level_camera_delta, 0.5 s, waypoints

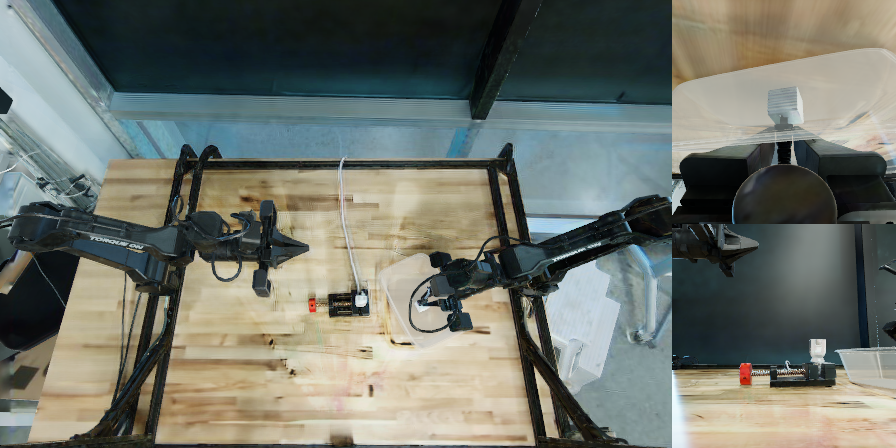R 213 976 255, -62 78 -11, 17 -1 -99, 15. Camera 1018, -1 90 43, 100 1 0

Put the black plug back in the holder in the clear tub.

R502501500500500499512
